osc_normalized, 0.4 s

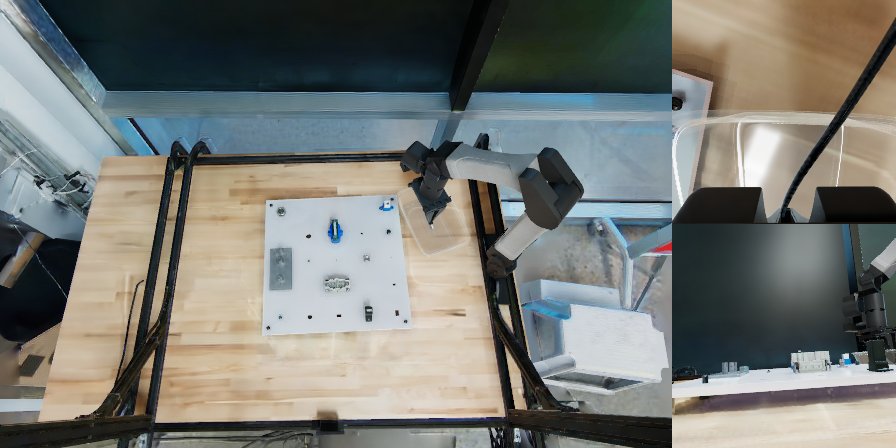R 172 -137 40, 2 1 -100, -94 -35 -3, 6. Camera 432 317 1076, 0 -40 -92, -100 2 -1

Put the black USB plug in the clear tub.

[-0.002, -0.001, -0.061, 0.005, 0.007, -0.007, 1.00]
